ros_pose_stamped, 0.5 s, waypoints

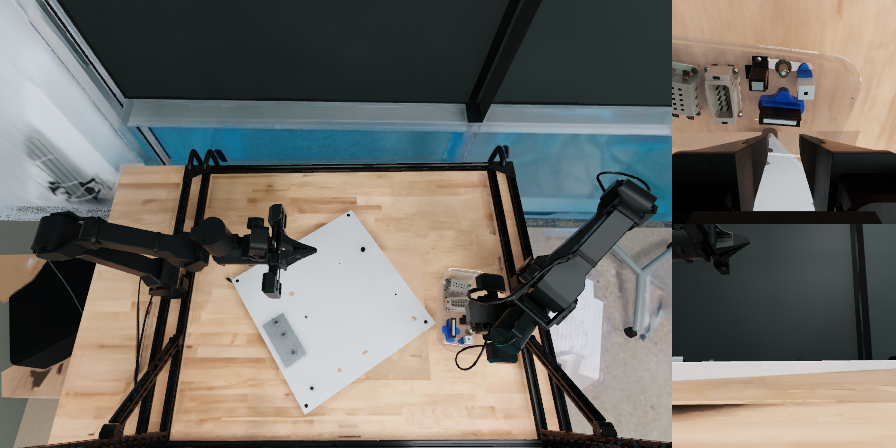R 170 120 111, 31 1 -95, 1 100 1, 23. Camera 478 300 1028, 2 -43 -90, -100 -1 -1
pose: {position: {x: 0.1702, y: 0.1200, z: 0.1106}, orientation: {x: 0.004, y: 0.987, z: 0.005, w: 0.158}}
gripper: {position: 0.0232}

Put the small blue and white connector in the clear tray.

pose: {position: {x: 0.1791, y: 0.0532, z: 0.1646}, orientation: {x: -0.002, y: 0.987, z: 0.000, w: 0.159}}
gripper: {position: 0.0667}
